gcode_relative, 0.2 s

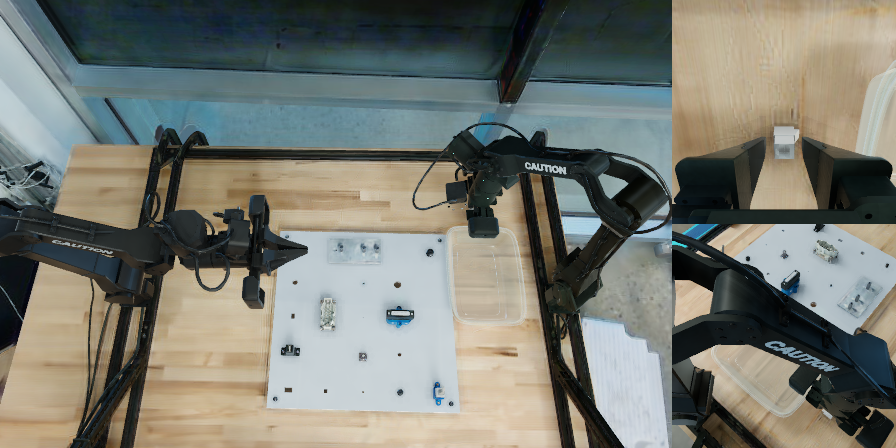R 168 -208 26, -1 1 -100, 1 100 1, 32. Camera 481 294 1052, 1 -41 -91, -100 -2 0

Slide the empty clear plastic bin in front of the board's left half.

G91 G1 X0.4 Y2.0 Z16.8 A0.1 B-0.1 C0.0 S33.2
